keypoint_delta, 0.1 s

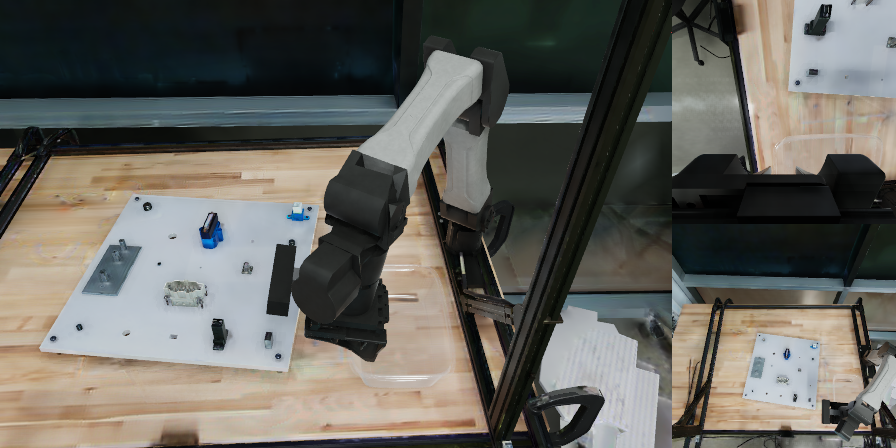R 44 615 460, -15 99 4, 4 -4 100, 37. Camera 727, 0 66 75, 100 0 0

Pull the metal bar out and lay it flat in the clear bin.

R478499518455487503456489494
